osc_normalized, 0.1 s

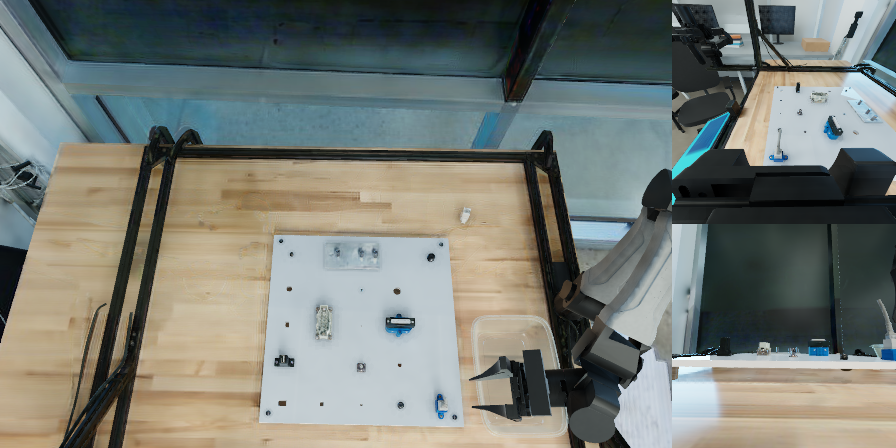R 232 186 108, 90 0 -43, 1 -100 1, 42. Camera 484 285 1009, 0 -42 -91, -100 -2 1

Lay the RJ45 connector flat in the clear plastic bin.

[0.000, 0.013, -0.017, -0.002, -0.003, 0.008, -0.14]
